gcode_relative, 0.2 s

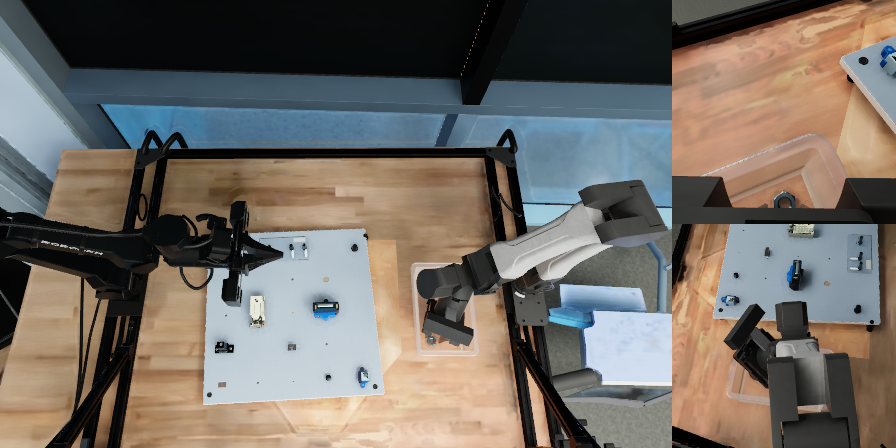R 217 120 20, 24 64 -73, 93 -37 -1, 28. Camera 449 305 1079, -1 -39 -92, -100 0 1

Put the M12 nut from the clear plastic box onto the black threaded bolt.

G91 G1 X-0.4 Y-0.1 Z-0.5 A0.0 B0.0 C0.0 S28.2
